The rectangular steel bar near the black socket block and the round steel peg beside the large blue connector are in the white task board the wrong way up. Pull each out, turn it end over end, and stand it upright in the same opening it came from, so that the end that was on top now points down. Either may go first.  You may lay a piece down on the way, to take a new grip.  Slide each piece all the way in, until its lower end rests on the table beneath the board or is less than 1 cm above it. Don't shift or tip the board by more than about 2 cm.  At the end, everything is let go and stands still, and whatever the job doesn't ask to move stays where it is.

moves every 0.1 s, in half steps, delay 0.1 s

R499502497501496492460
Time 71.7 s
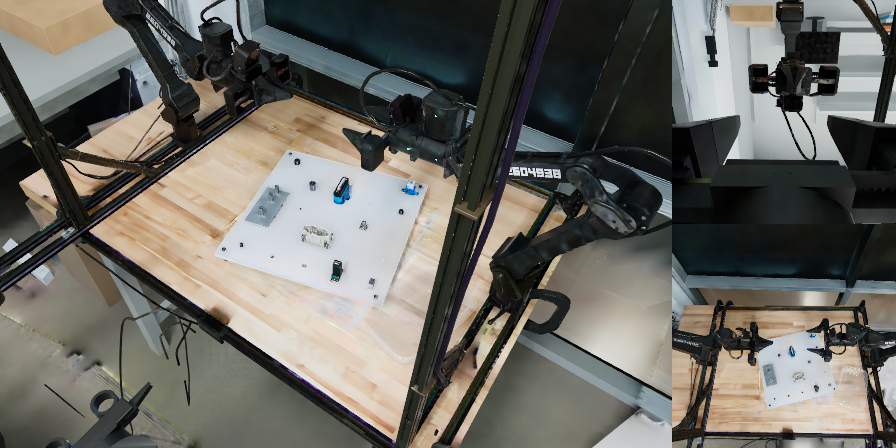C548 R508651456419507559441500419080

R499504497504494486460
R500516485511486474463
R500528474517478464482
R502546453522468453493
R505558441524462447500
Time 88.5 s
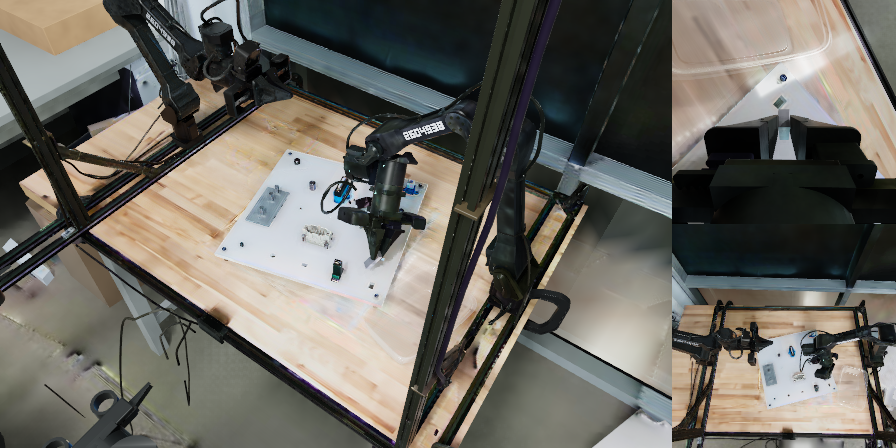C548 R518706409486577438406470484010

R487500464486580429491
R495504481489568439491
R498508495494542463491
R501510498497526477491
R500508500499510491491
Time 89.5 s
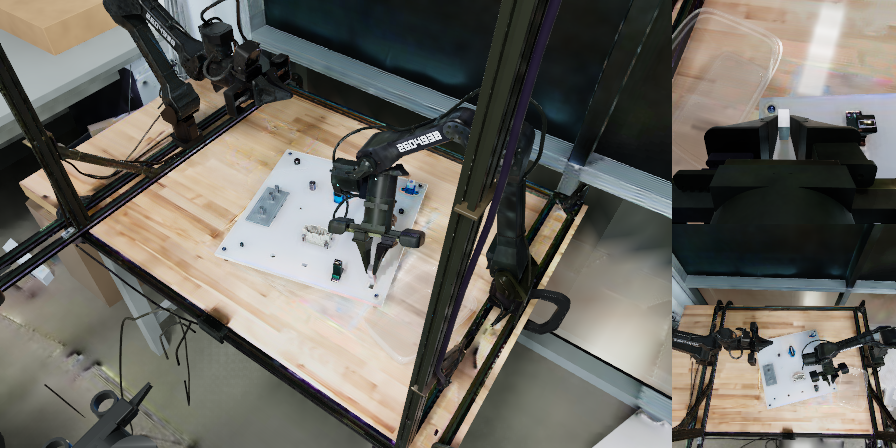C548 R516707404490579439407515534010

hold
R500506500
R501516498
R501522498
R499520502
R498510499
R499508497
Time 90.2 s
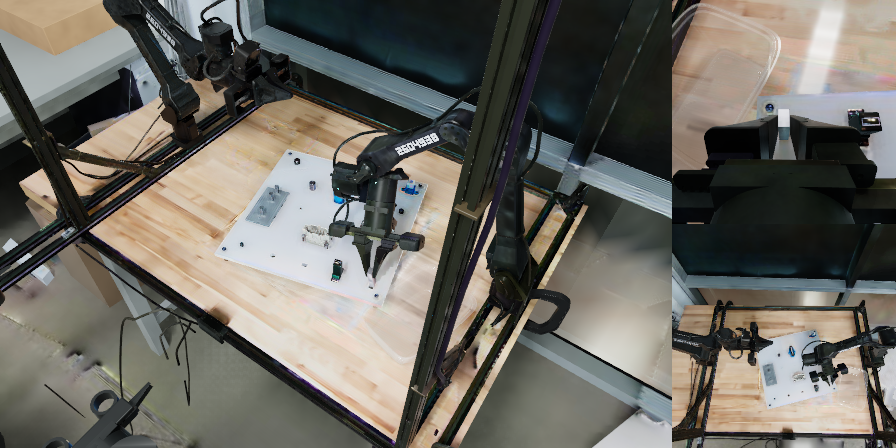C548 R516709404489578438408515535010

R500504496
R497500497
R497498497
R497498497
R497500497
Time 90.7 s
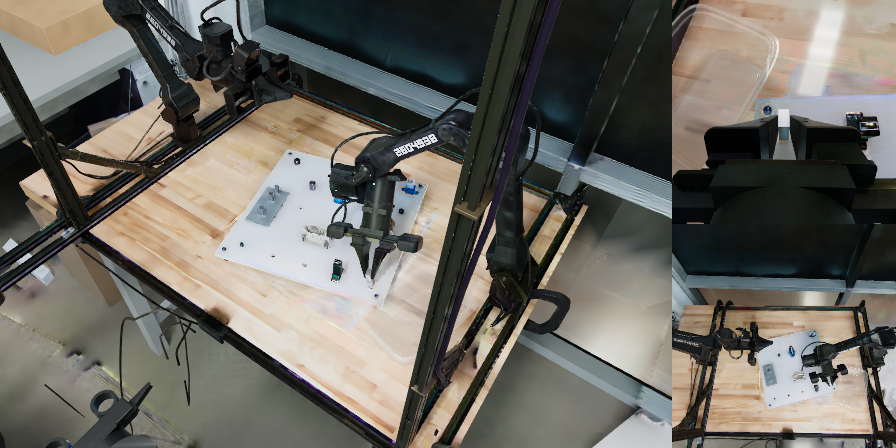C548 R515710403490578439407515534010

R494504500
R494508498
R496508498
R498504499497500507491
R502504501495500511491
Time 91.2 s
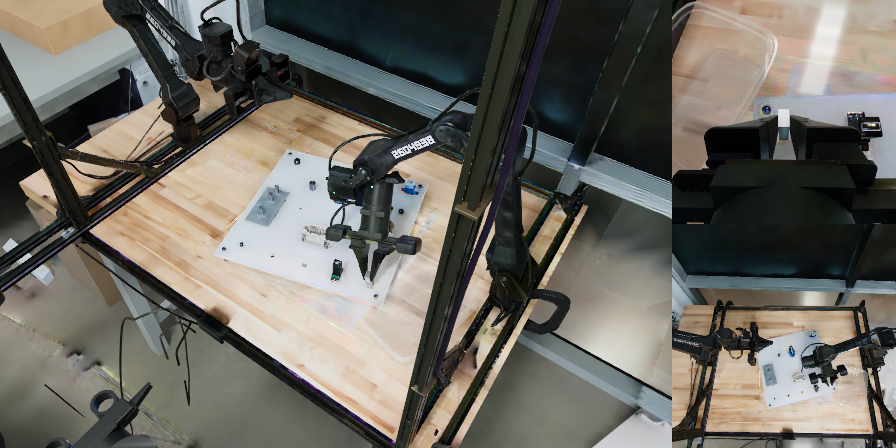C548 R515711403490578439408515535010

R503504499495500513491
R504504502496500514491
R506506502496498516491
R506504502496498516491
R504508502496500514491
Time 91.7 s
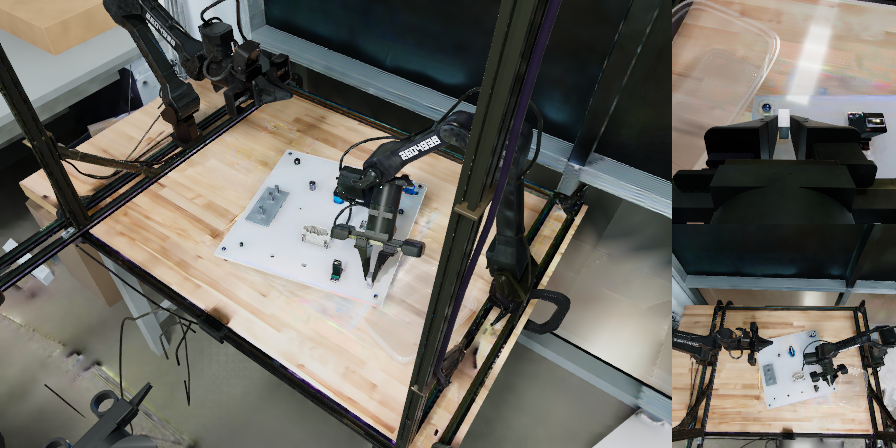C548 R516712403481573435406505533010

R506510502496500514491
R504506502499500508491
hold
R499504502
R499508502
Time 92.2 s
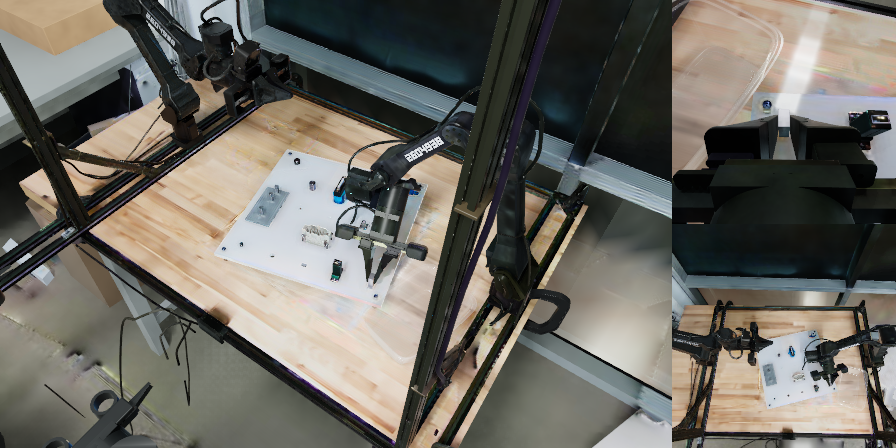C548 R517713403476571434406499533010

R500500500
R500500500
hold
hold
hold
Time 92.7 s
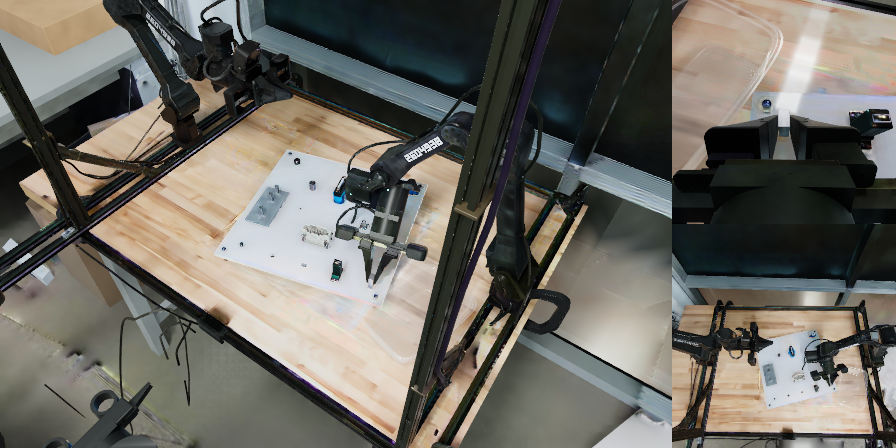C548 R517714403476571434406499533010

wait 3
R499504502
R500508500
R500510500
R500510500
R500506500
hold
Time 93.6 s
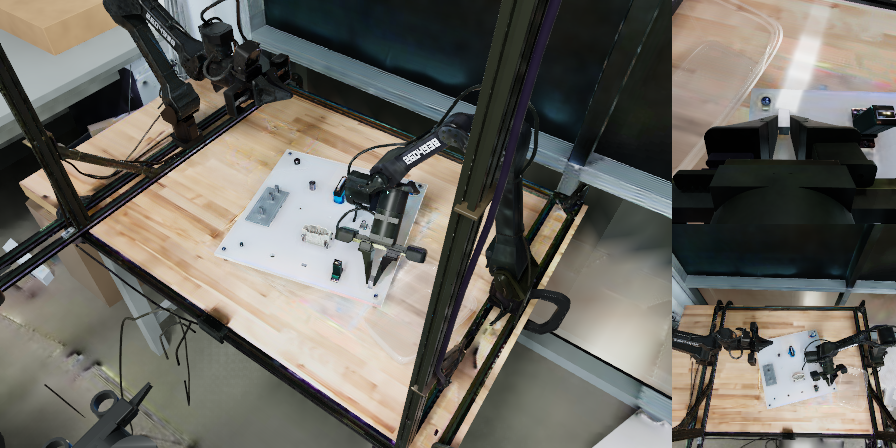C548 R517716403476571434406500533010

hold
hold
R500500500500500500525
R500502500500500500525
R500500500500500500519
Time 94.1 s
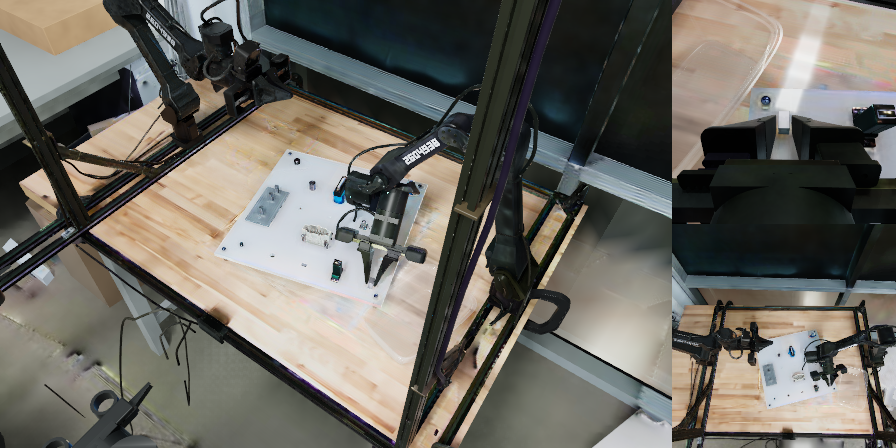C548 R517716404476571434406500534031

hold
hold
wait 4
R500490500
R500478500
R497454503503498499500
